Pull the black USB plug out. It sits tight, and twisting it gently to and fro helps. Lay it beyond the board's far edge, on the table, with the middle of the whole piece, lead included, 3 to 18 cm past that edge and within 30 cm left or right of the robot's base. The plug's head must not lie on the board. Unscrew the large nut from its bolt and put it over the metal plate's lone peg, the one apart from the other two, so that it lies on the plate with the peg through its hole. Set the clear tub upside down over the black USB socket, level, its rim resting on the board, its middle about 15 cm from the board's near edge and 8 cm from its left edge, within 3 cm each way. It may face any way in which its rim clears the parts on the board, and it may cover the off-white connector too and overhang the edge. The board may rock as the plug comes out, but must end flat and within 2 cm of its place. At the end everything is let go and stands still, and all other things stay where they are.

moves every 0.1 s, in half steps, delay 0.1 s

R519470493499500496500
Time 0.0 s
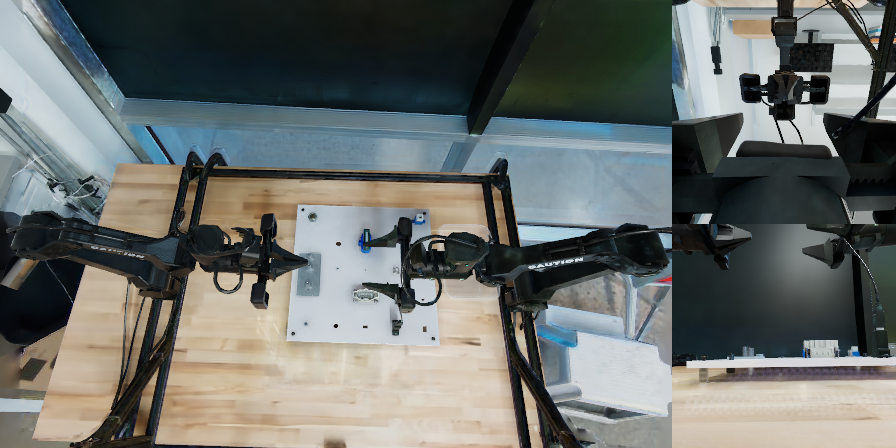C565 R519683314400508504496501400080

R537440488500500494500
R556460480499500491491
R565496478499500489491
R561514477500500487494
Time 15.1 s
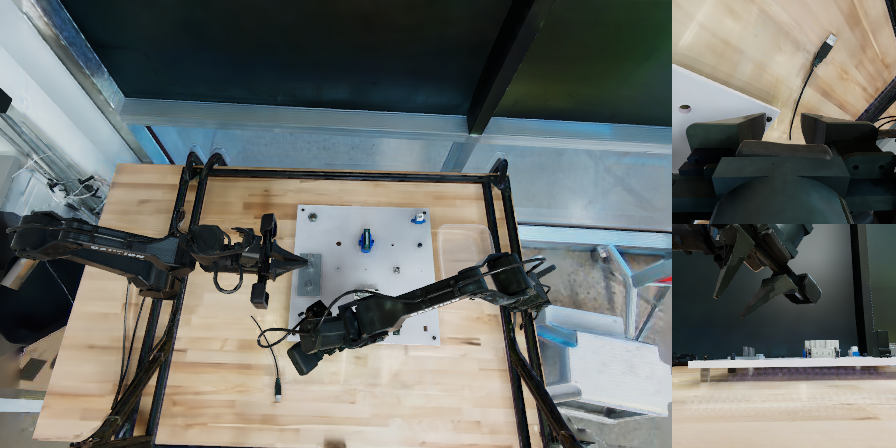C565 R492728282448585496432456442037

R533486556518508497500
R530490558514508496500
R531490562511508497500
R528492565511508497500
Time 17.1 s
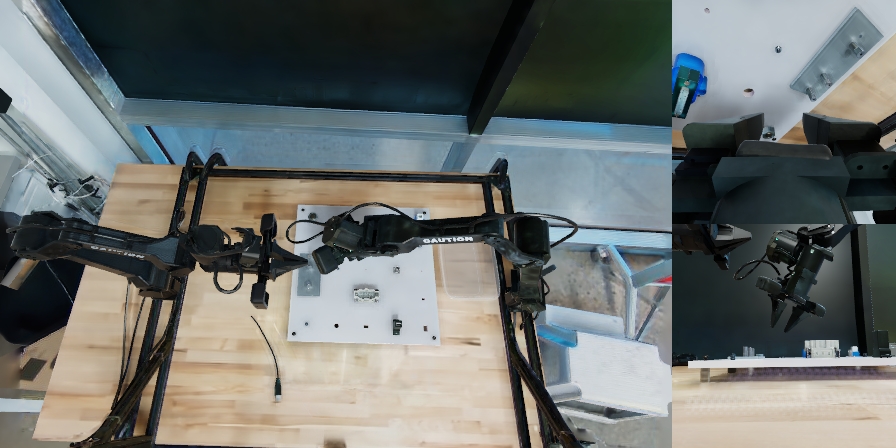C565 R503729342458585530419479445038

R474520565522506496500
R468518563524506497500
R464522562524506497500
R463520558524506497500
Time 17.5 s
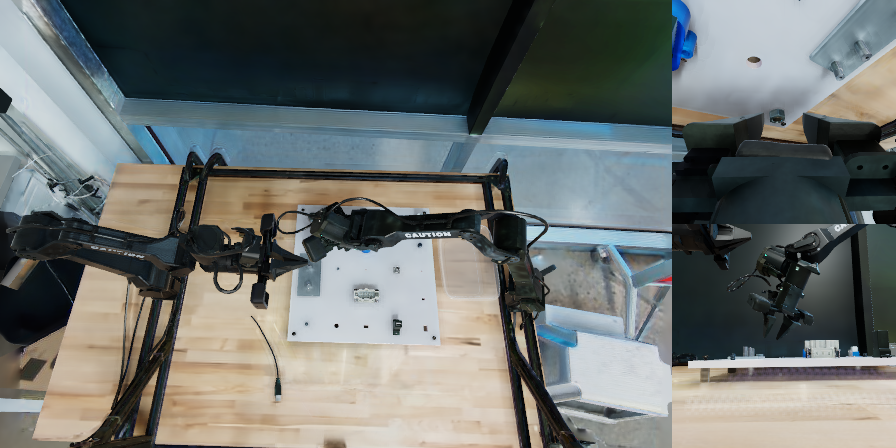C565 R496734356462580547416492446038

R475512540517504499500
R481510534513504500500
R482510532513502500500
R482512530513502498500
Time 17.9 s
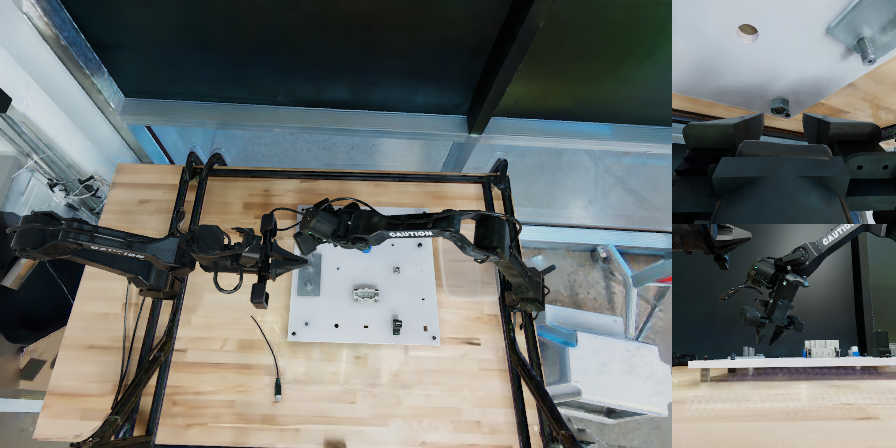C565 R492737362463575554416497446038

R485508522509502499500
R488508517507502498500
R491504516506502500500
R493502515506502500500
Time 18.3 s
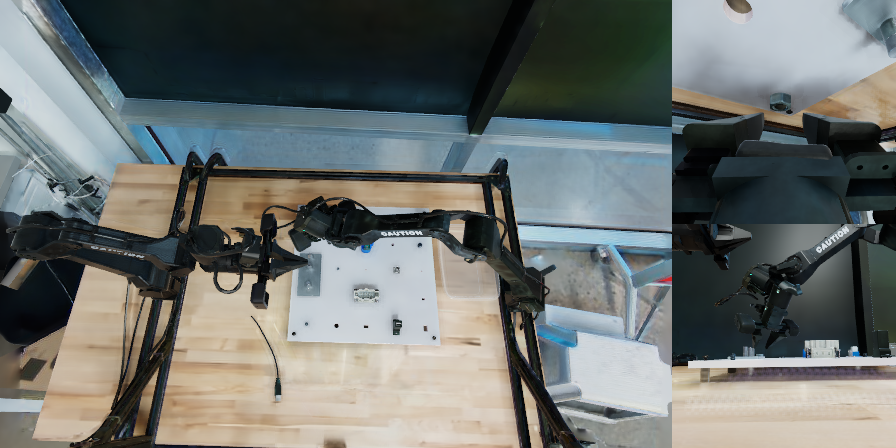C565 R489739366464573559415501447038

R494502513
R495502511504502499500
R493502510
R493502510504502499500
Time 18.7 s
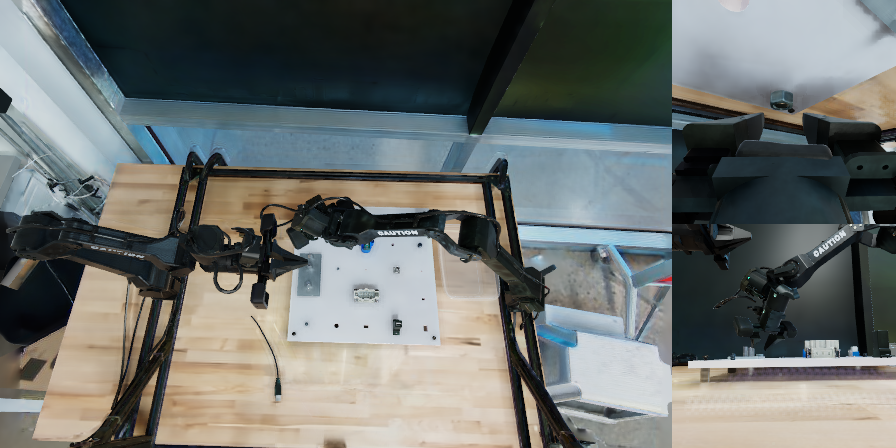C565 R488740368465571561415502448038

R497500510
hold
hold
hold
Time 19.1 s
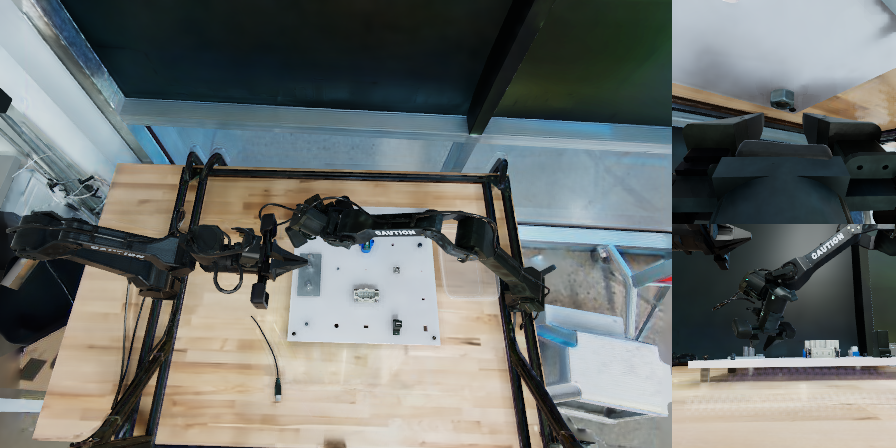C565 R488740369465570562414503448038

hold
R500508500
R500516500
R501520498
R502512501
R502510501
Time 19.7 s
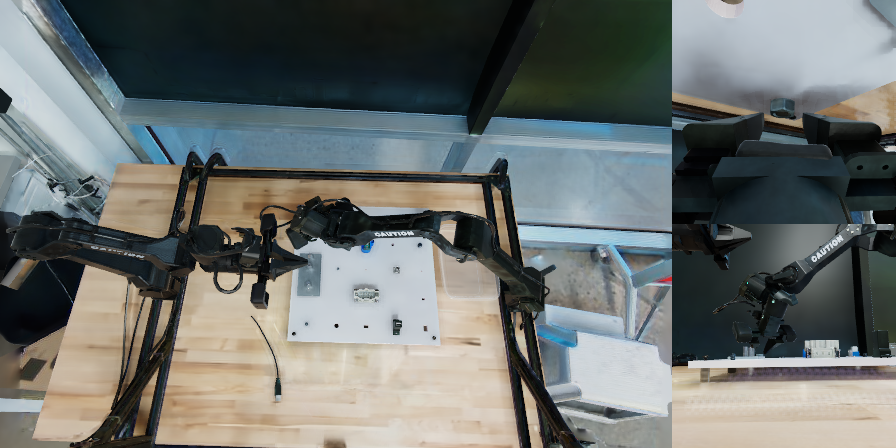C565 R488743369465570562414503448038

R501510503
R499512502
R500512500
R502512501
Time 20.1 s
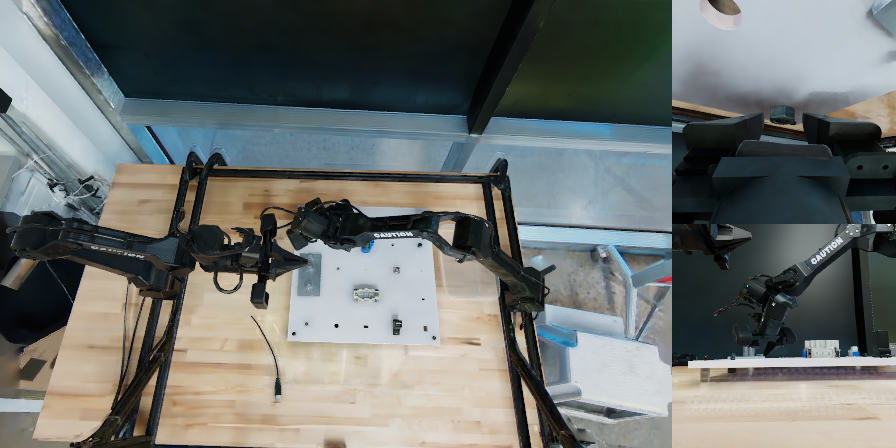C565 R488745369465570562414503448038

R501508498
R501504498
R502504501
R502504501
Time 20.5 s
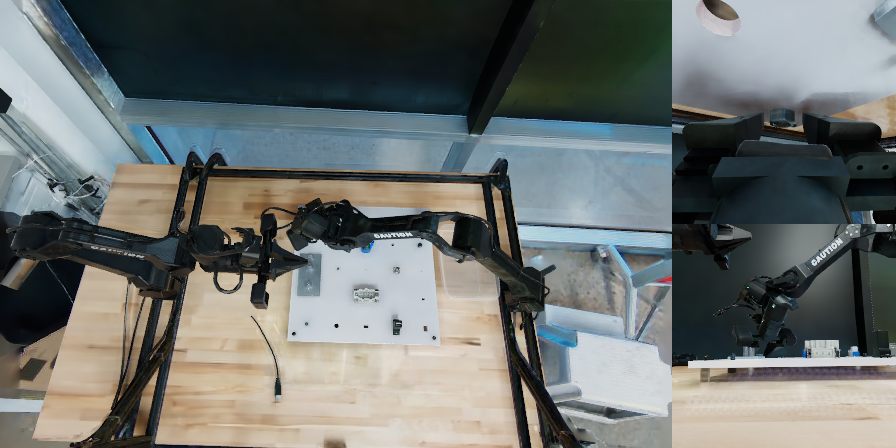C565 R488745369465570562414503449038

R502504501
R501504498501500498462
R502502501501500498462
R500502500500500500475
R500504500500500500478
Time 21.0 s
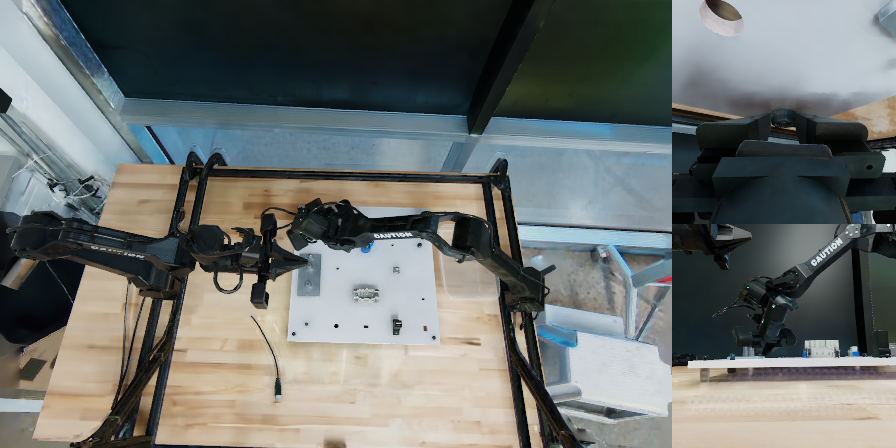C565 R488745370465570563414503449024

R501502498500500500478
R500502500500500500478
hold
hold
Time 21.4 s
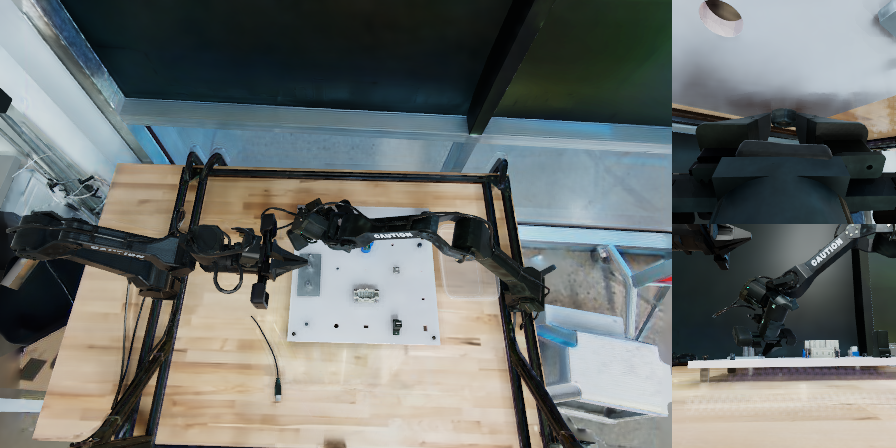C565 R488745370465570563414503449024

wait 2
R500500500500484500490
R500496500500466500490
R498498499500456500490
R498498499500456500490
R500496500500458500490
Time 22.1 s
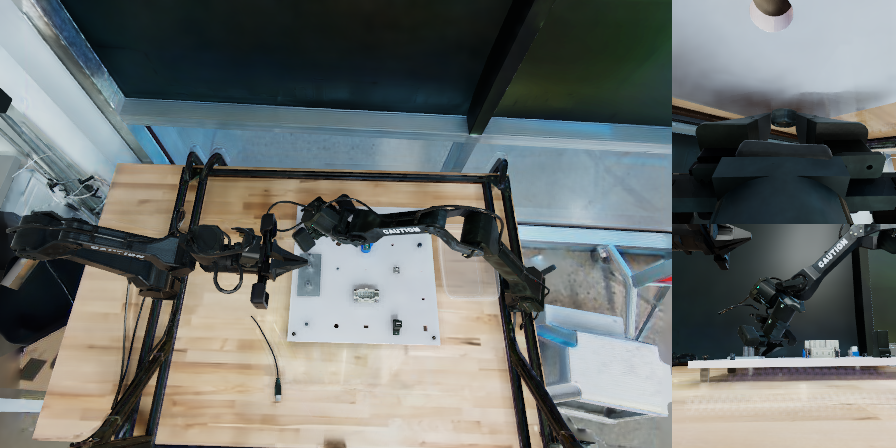C565 R488745369450570551430502429024

R498498499500458500490
R498498499500458500490
R499496497500458500490
R498498499500458500490
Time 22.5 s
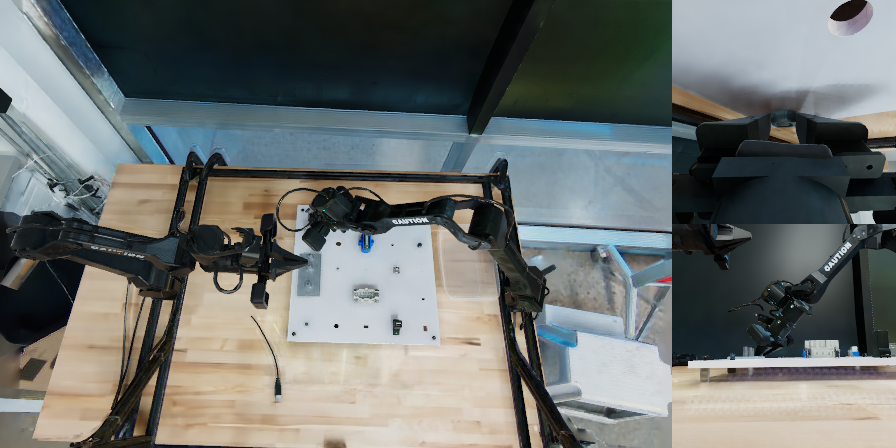C565 R488745369437571533454501411024

R498498499500458500490
R498494499499458502490
R500496500499458502490
R498496499500458500490
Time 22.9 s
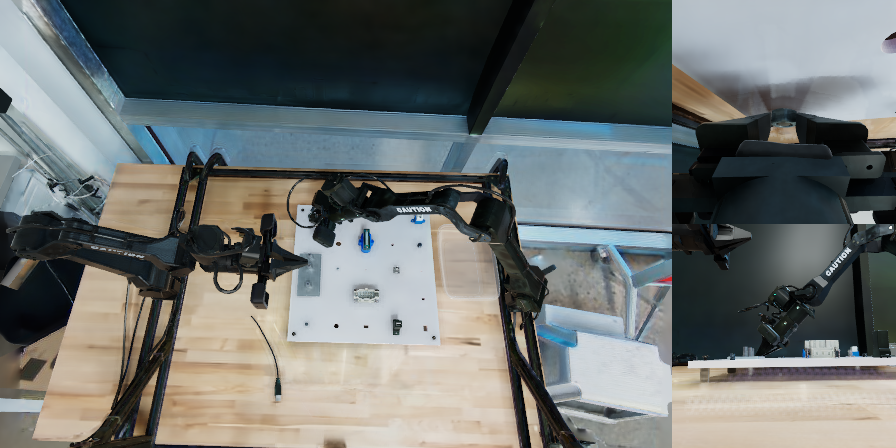C565 R488745369430570512481498402024

R499498497500458500490
R499496497500458500490
R500494500501458503490
R501494498499458502490
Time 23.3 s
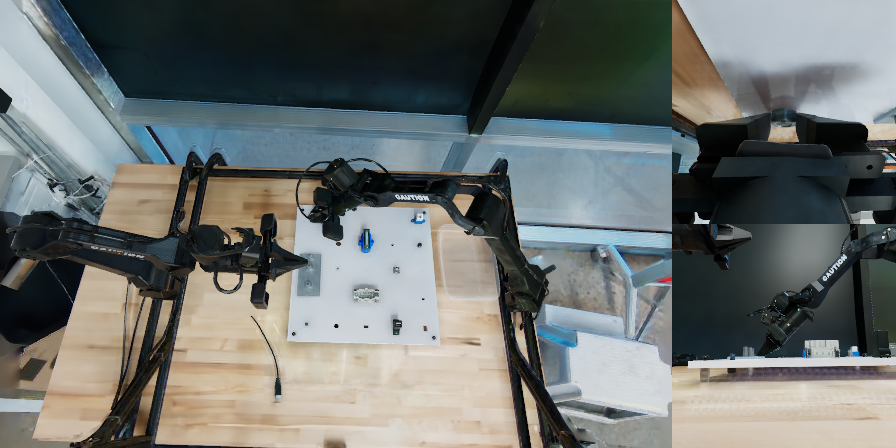C565 R488745369429570491510497401024

R501494498500458500490
R501492498502458501490
R501492498500458500490
R500486500500476500490
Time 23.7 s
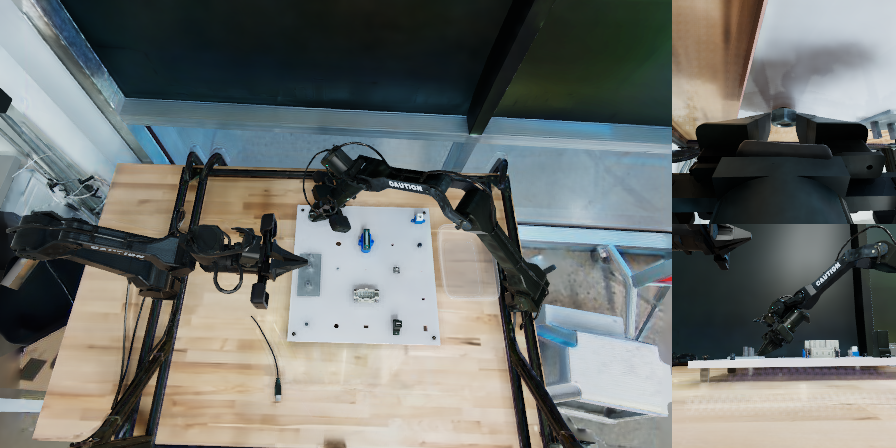C565 R488744369434569470538496408024

R498474499499492502490
R498464499
R497452501
R497462501
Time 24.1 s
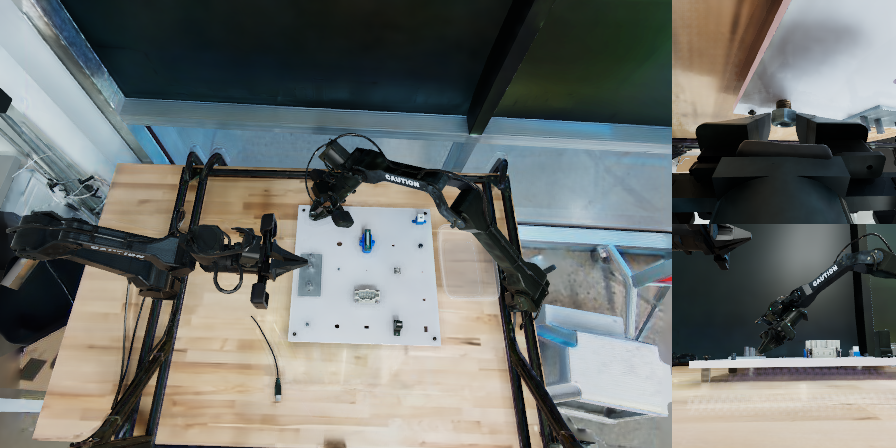C565 R488740369436569466541494409024

R497480501
R498494499
R497496501
R497494501
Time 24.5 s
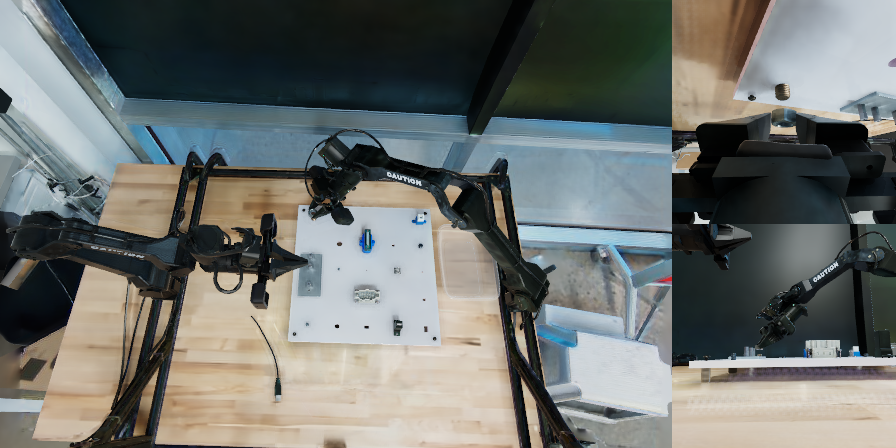C565 R488738369436569466542494409024

R497492501
R500496500
hold
hold
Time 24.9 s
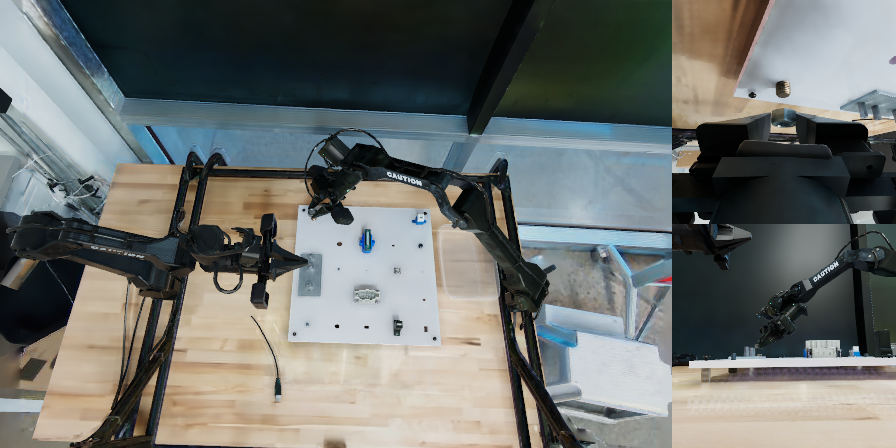C565 R488737369436569466542495409024

R499496504
R503494471502510501490
R508492442502522501490
R506498445500520500490
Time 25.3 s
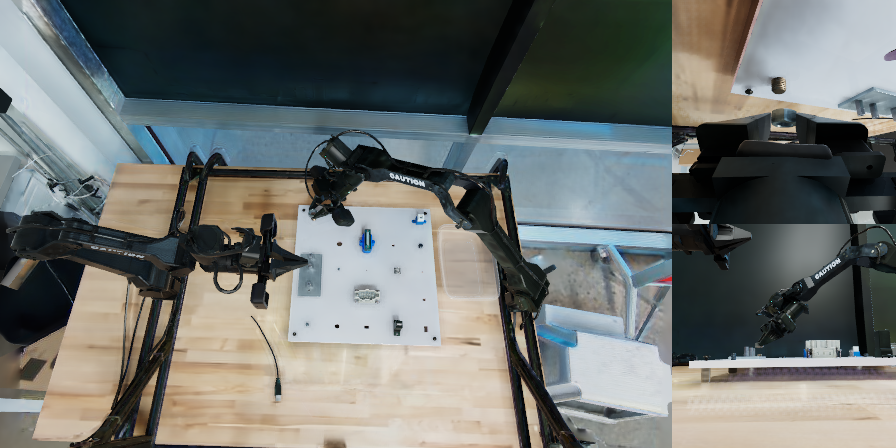C565 R489737363434569472536496407024

R504496447498518499490
R506492439500520500490
R506498445500518500490
R501496444500516500490
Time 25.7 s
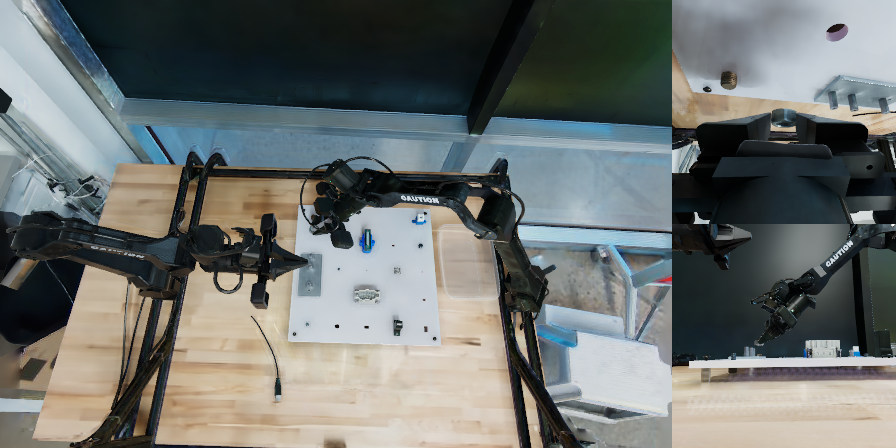C565 R489735351431570481524497403024

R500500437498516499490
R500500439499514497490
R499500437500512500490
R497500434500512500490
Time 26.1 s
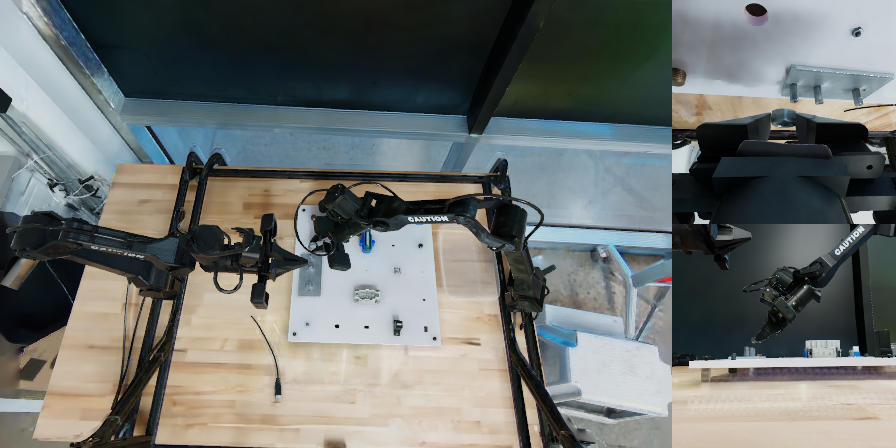C565 R490734339430570489514498401015

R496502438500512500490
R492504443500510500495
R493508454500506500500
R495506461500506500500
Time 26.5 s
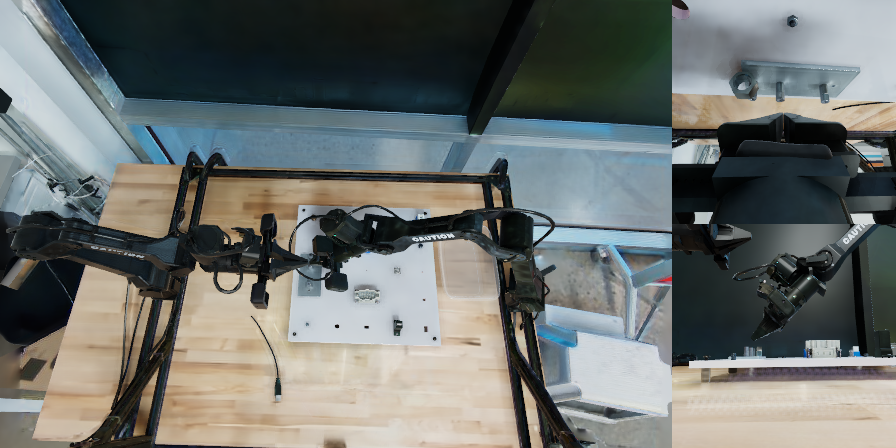C565 R488735329429570494508499400000

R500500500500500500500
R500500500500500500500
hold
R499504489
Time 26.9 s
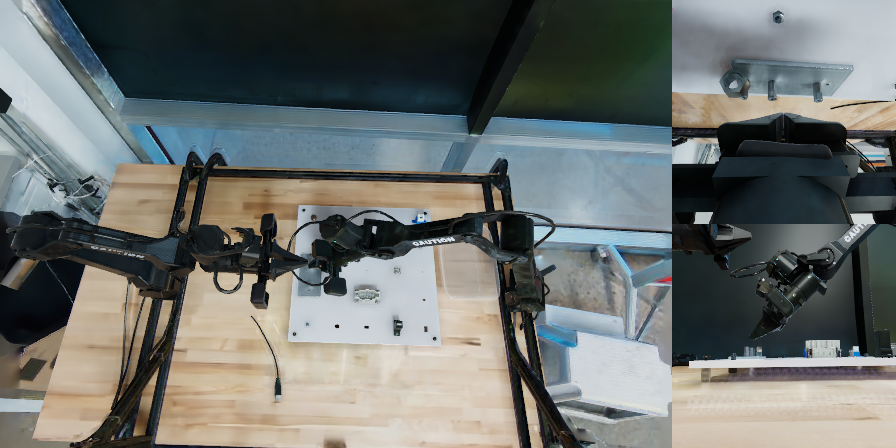C565 R488735327429570494508499400000

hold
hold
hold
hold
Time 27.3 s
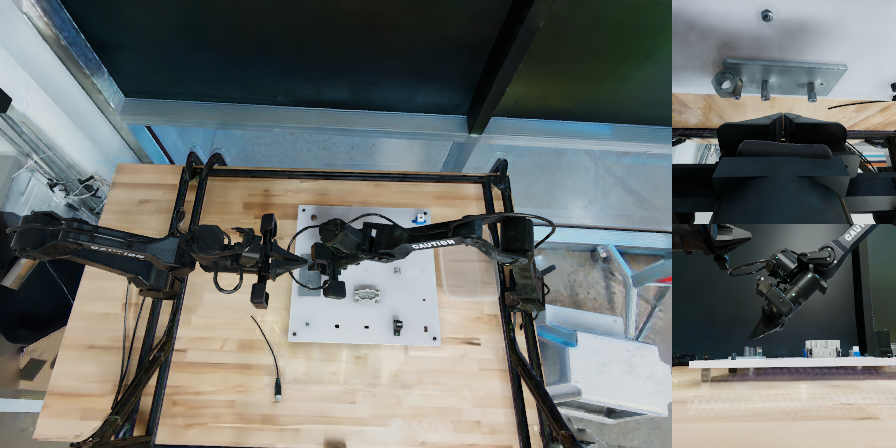C565 R488735327429570494507499400000

R523502522500500500514
R544500541500500500514
R548498548500500500512
R549496546500500500516
R548496542500500500515
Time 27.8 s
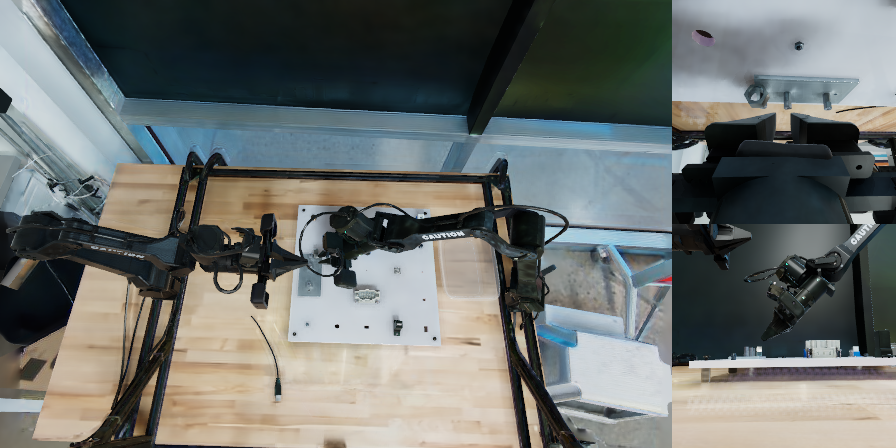C565 R497734335429570494507498400019

R545498543500500500509
R526498525
R522500517500498500514
R523500520500500500514
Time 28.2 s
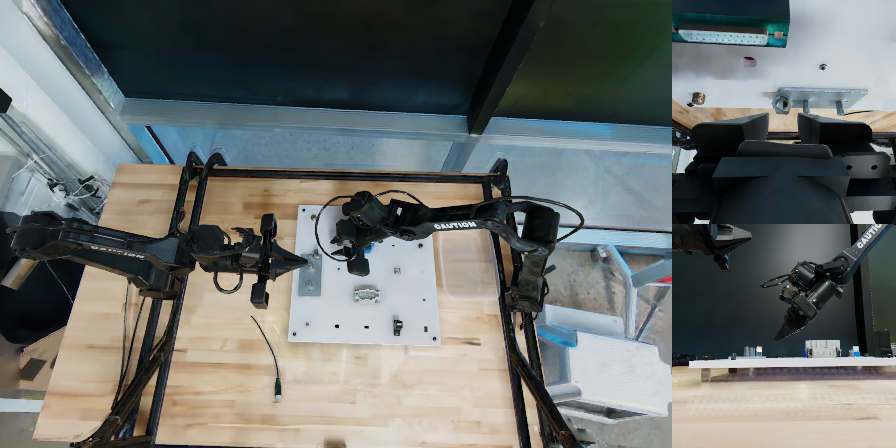C565 R504734342429570494507498400037

R523500522500500500510
R517498518
R514500510
R514500510
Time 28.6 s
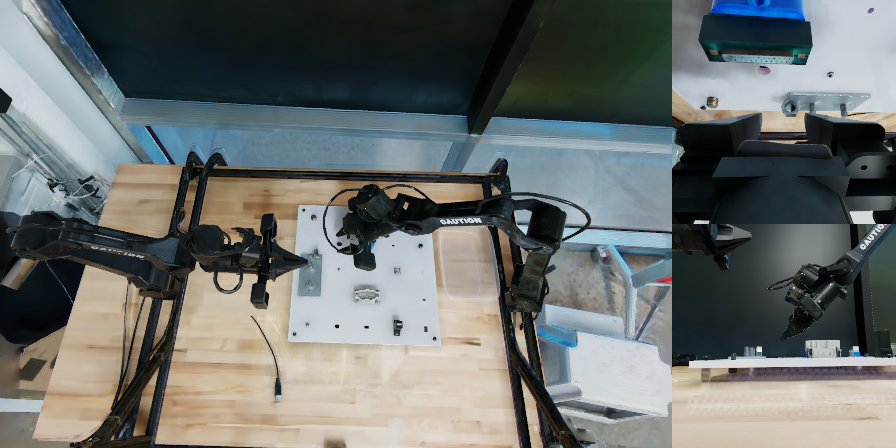C565 R507733345428570494507498400042

R512498510
R510498509
R508500509
R510500509
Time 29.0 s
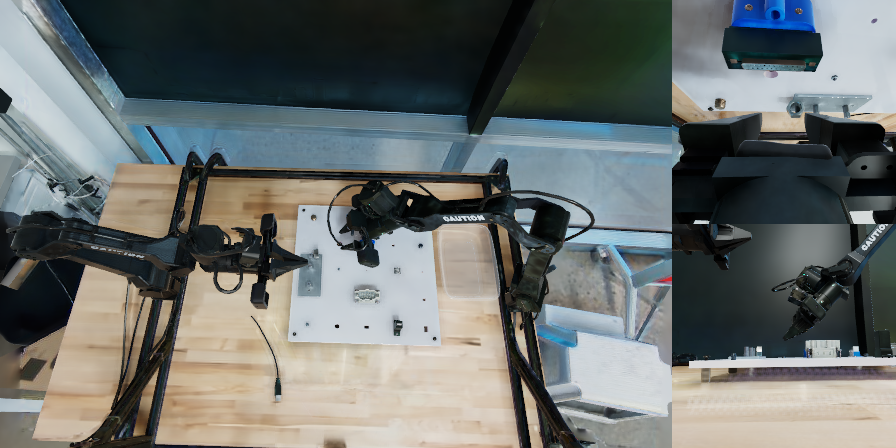C565 R509733347428569493507498400042

R506500506
R503498503
hold
hold
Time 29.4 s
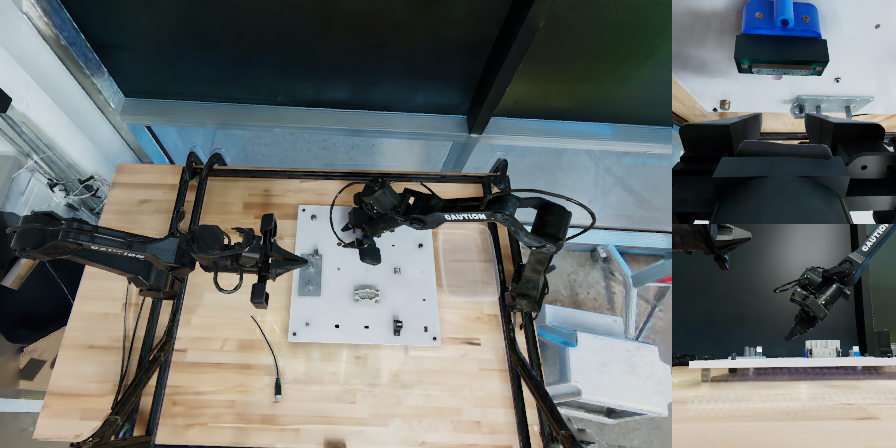C565 R510733348428569494507498400042

hold
R483502493486498498500
R469504486472496496500
R460504486468496496496
R464508487470498497500
R471508491478498497500
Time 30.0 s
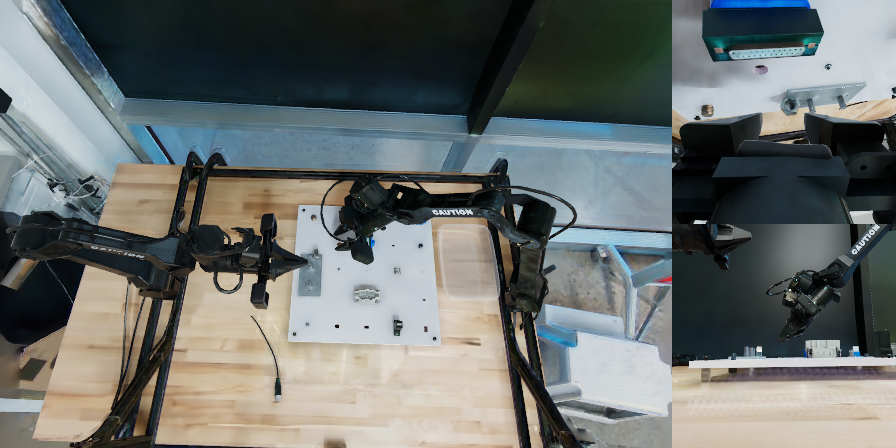C565 R502734344431568477508477403039

R478508491484498499500
R480508496487500500500
R485508495488500498500
R488506498492500500500
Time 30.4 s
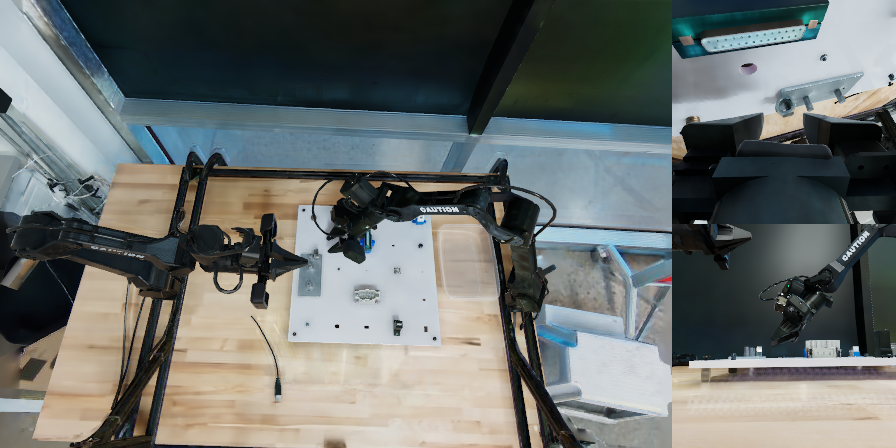C565 R499736344431567472508469405039

R489504496492498500500
R489506496492500498500
R489506496492500498500
R490506497492500500500
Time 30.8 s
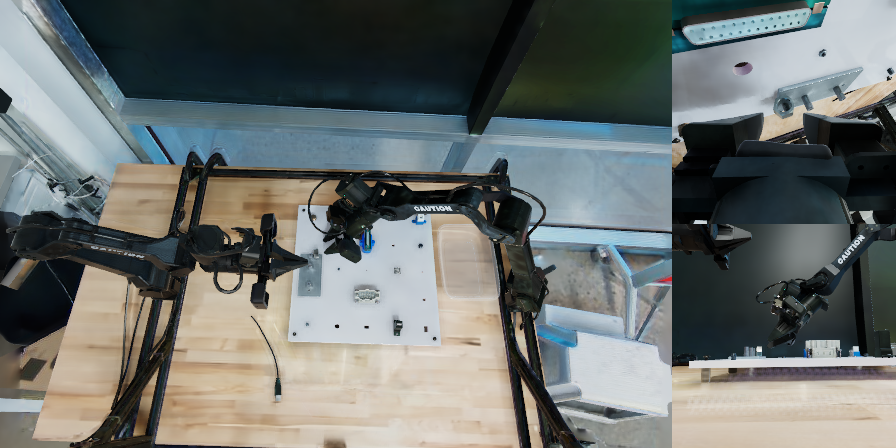C565 R497737343432566468509463407039

R494502498
hold
hold
hold
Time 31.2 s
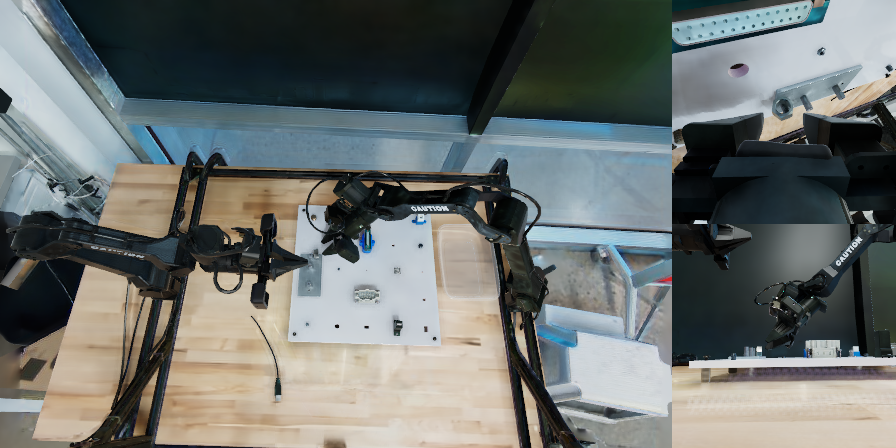C565 R496738342432565466509462408039

R492506498
R485512495
R483514493
R485510493
R487510494
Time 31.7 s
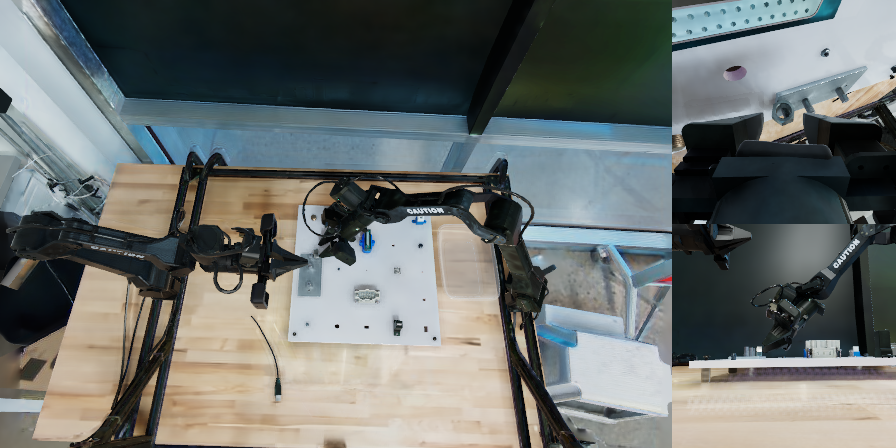C565 R494740341432565466509462408039

R492504498
R494504498502500501495
R492506498500500500495
R491506495
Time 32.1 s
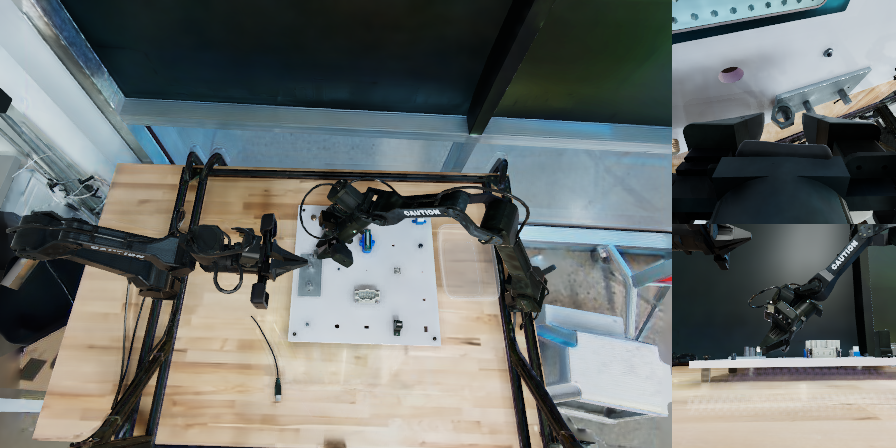C565 R492741341432565467509462408035

R491508495
R495506496
hold
hold
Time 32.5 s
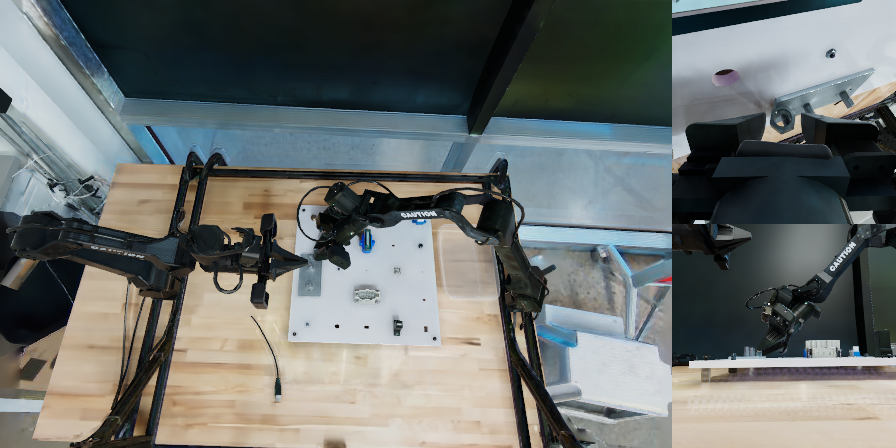C565 R491742340432565466509462408035

hold
hold
R502502501501500498466
R501500503500500500466
R499500502500500500477
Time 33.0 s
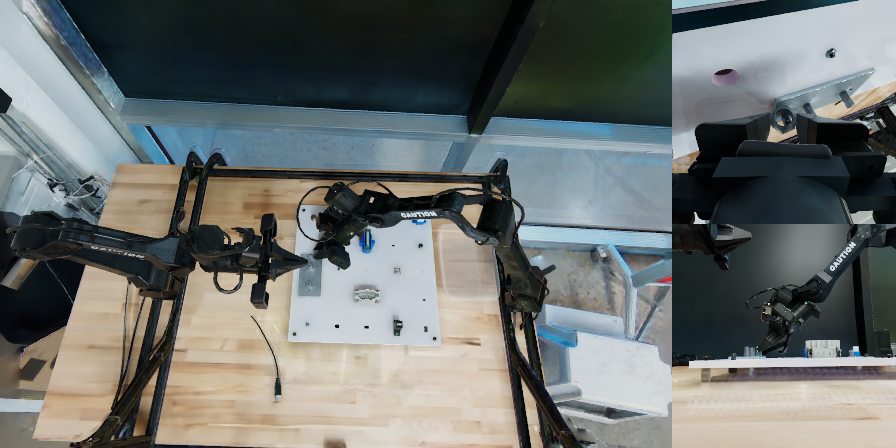C565 R491742340432565467509462408025

R500500500500500500477
R499500497500500500477
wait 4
R506476502499502497490
R510452501495504496490
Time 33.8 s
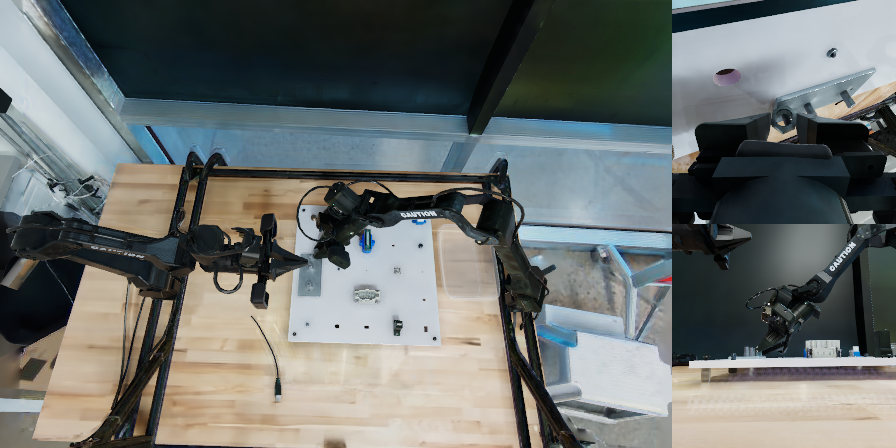C565 R492742340432566467508461408025

R508446502489510495490
R506452502485516493490
R506466495480520490490
R502472494477524487490
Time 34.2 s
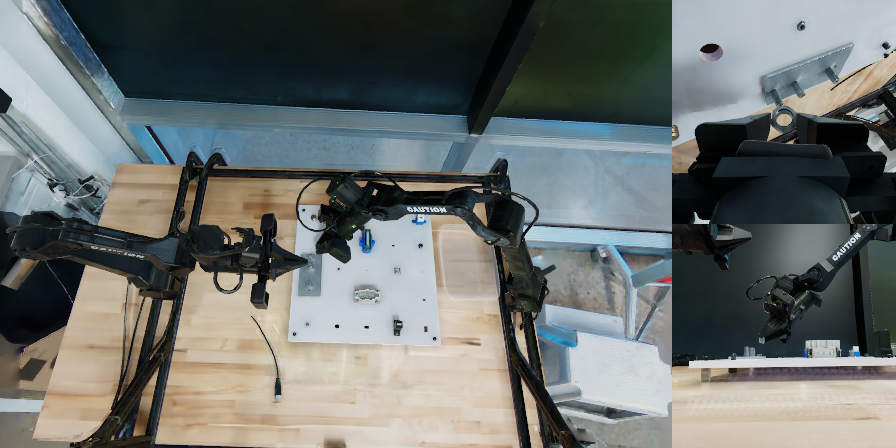C565 R493732340433566467496453412025

R501478496476528484490
R502478494476528484490
R502478492475528486490
R500478494477528487490
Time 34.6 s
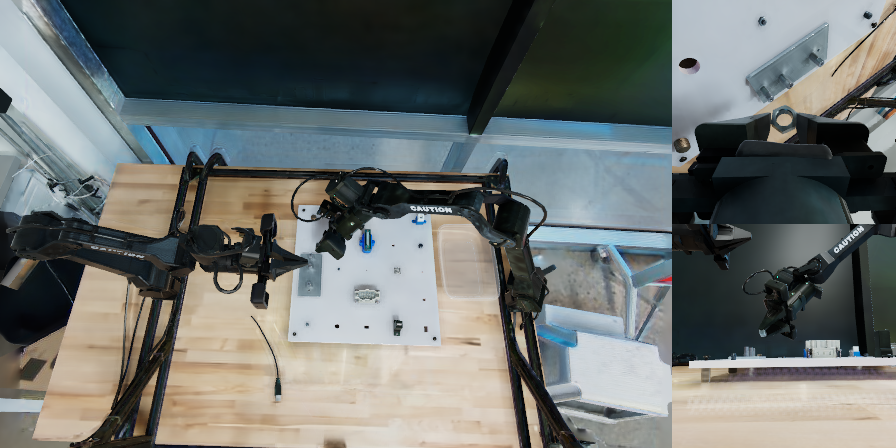C565 R494728339435569469471440425025

R500480494477528487490
R500482494475528486490
R498482493474528488490
R499482491476528489490
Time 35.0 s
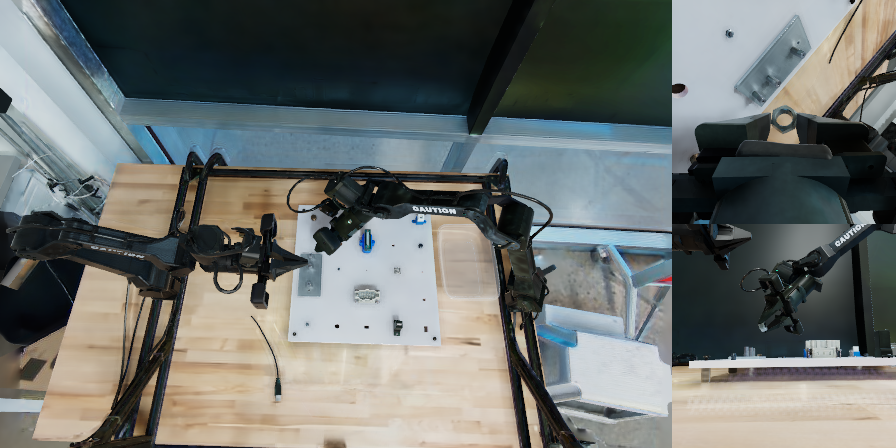C565 R494725337436571471451433444025

R499486489477528487490
R499490489477528487490
R497488489476528489490
R497492489476530489490
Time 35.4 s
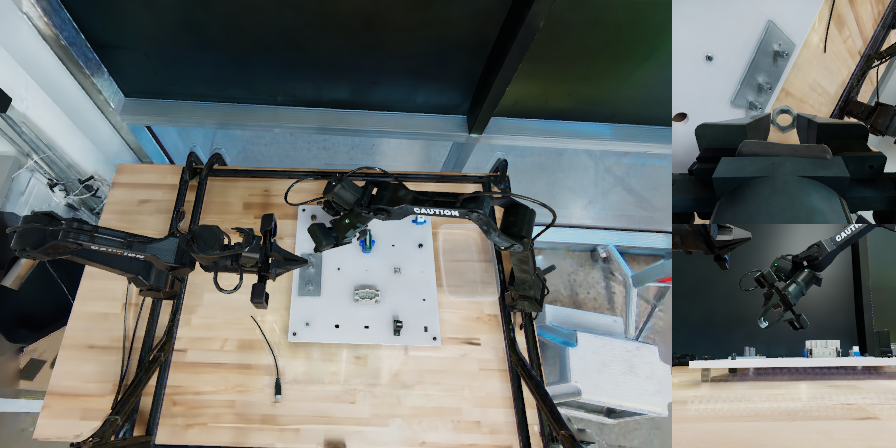C565 R494724336437573473437432462025

R495492488476530490490
R494494486476530490490
R496494484476530489490
R496494486478530489490
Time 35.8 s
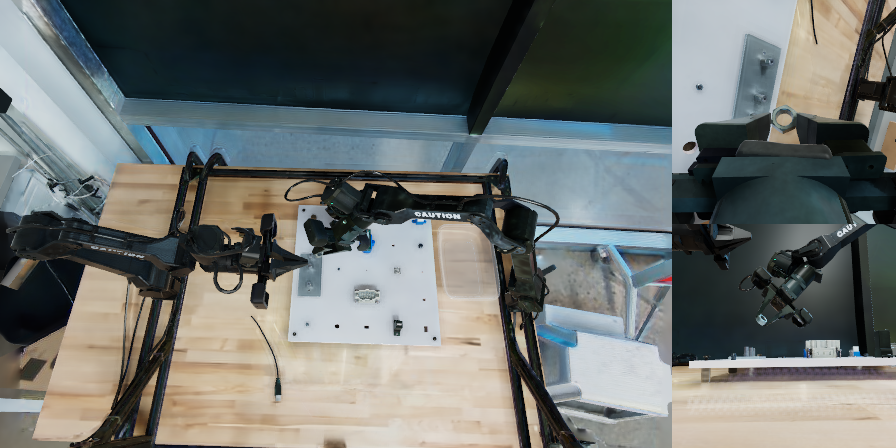C565 R493723333438574475426434488025

R496496486476530490490
R494498486476530490490
R494498486476530490490
R494498486476530490490
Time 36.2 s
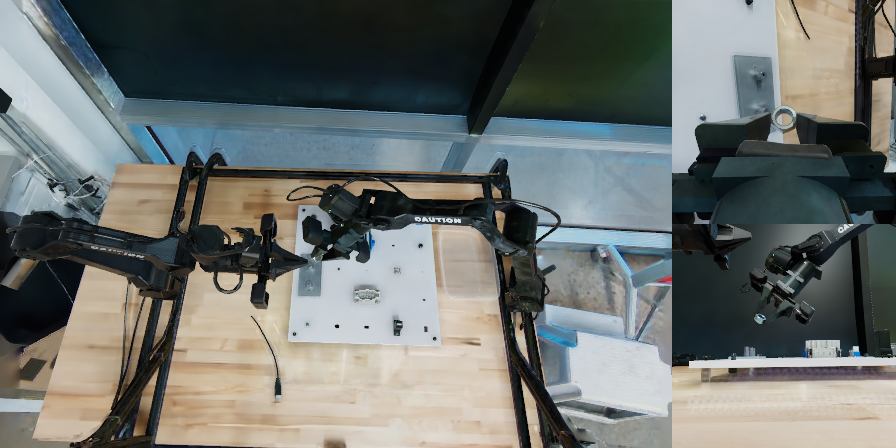C565 R492723330439575476421440514025

R494500486475530492490
R494500486475530492490
R493502487475528492490
R492502485475528494490
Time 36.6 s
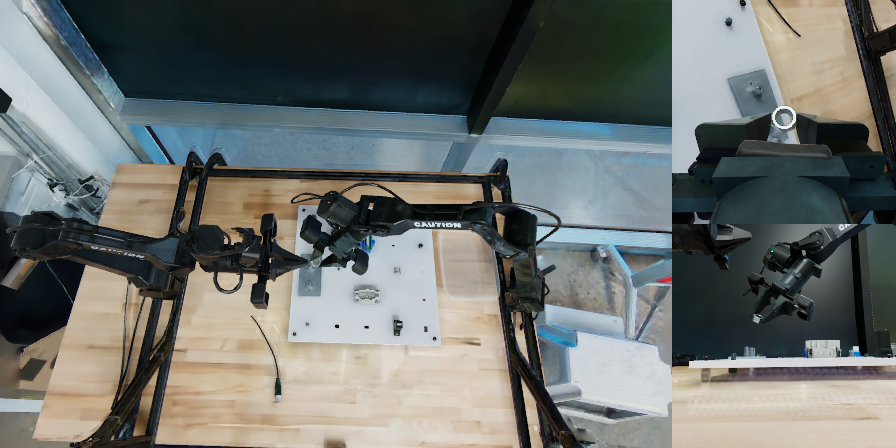C565 R491723327439576477423450540025

R492504485475530494490
R492506485475530494490
R492504485475530494490
R493506483473530494490
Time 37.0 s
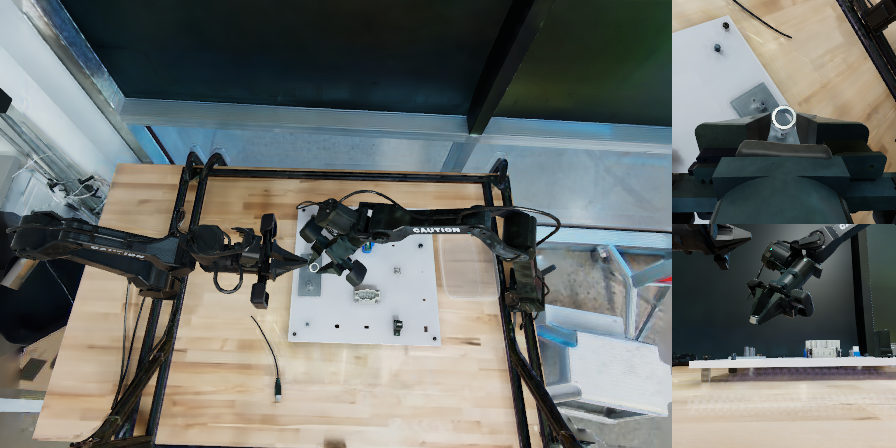C565 R490725324438575478432462563025

R492508485473530494490
R491508487475530494490
R491516487475530494490
R491518489474530496490
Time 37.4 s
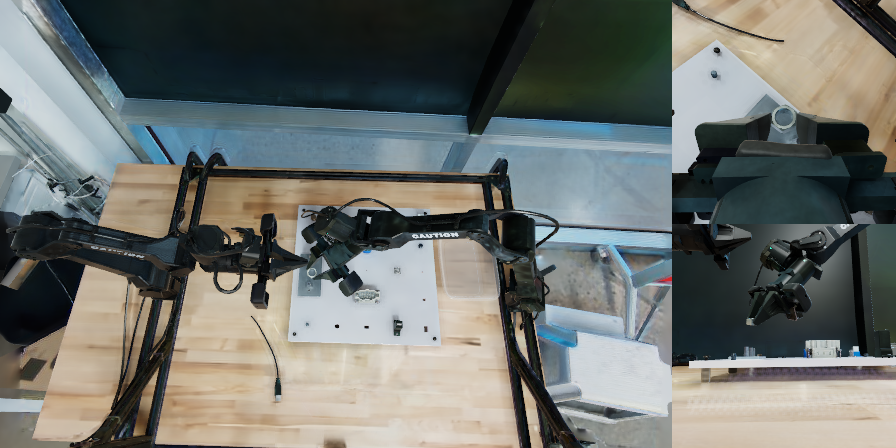C565 R488727321436574479446477581025

R493526489475528494490
R494526494480524496490
R495522494484518497490
R497516497488514498490
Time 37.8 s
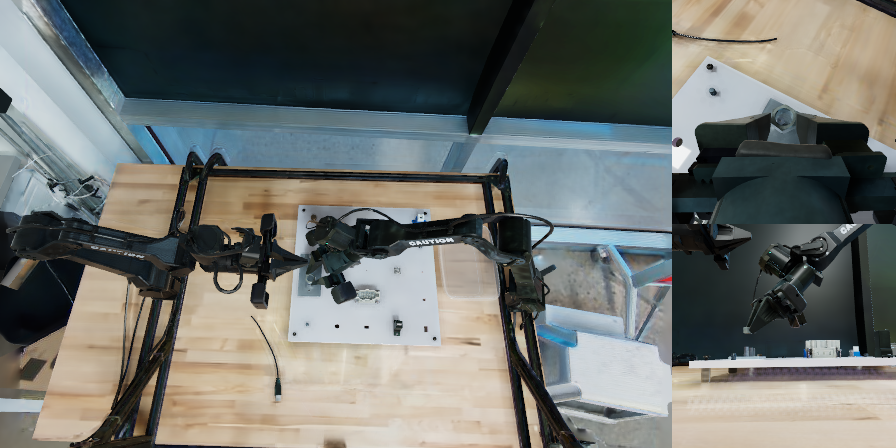C565 R488733320435574480462492592025

R496512499490512499490
R497512497490510497490
R495510496492508498490
R496508499492508500490
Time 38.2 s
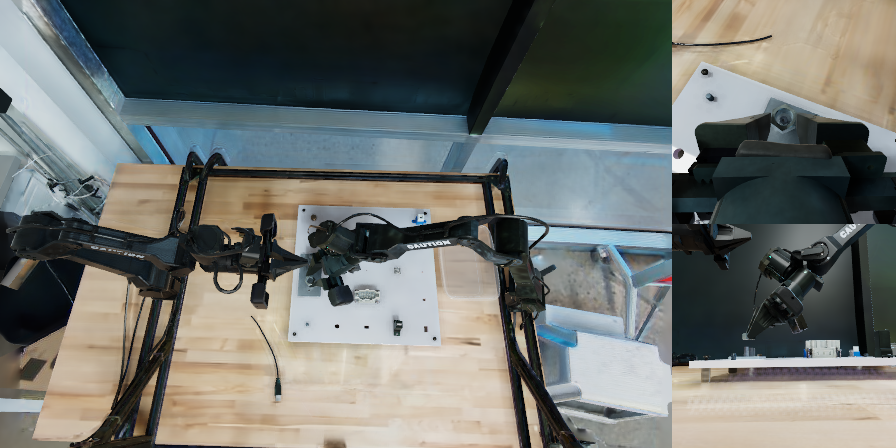C565 R487735319436574480468498595025

R496510499492510500490
R498508499496508499490
hold
hold
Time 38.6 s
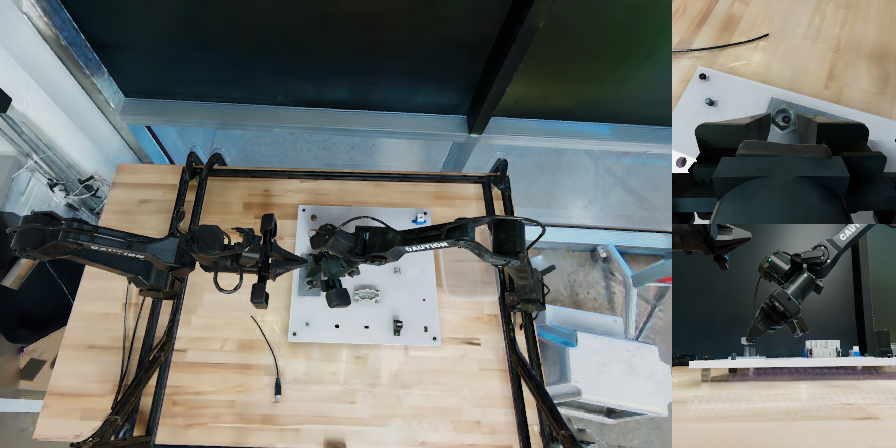C565 R487737319435574481473501596025

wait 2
R497502501
R498510499
R498512499
R500508500
